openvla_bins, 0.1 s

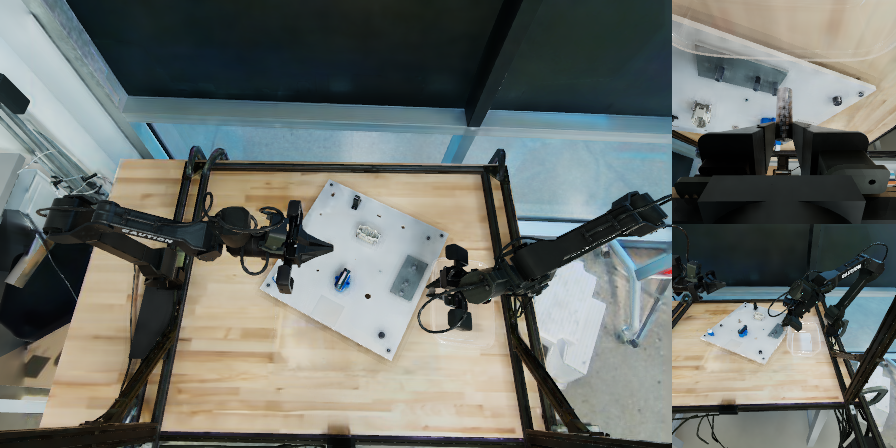R 224 158 913, -66 25 71, -9 91 -41, 16. Camera 1023, 0 -43 -90

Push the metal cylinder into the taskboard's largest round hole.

108 127 131 130 130 116 0
